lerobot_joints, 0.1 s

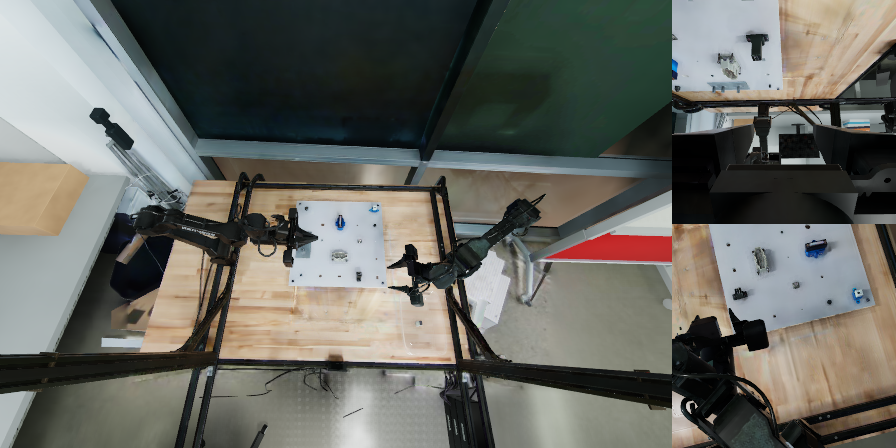R joints 36 57 41 -22 30 22, 292 108 206, 85 1 -52, 0 100 2, 60. Camera 475 318 1029, 0 -43 -90, -100 -3 1
{"j1.pos": 36.5, "j2.pos": 56.5, "j3.pos": 41.4, "j4.pos": -21.8, "j5.pos": 30.2, "j6.pos": 21.7, "grip.pos": 75}

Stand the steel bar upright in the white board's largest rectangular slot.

{"j1.pos": 43.2, "j2.pos": 61.2, "j3.pos": 46.0, "j4.pos": -31.2, "j5.pos": 32.1, "j6.pos": 30.2, "grip.pos": 67}
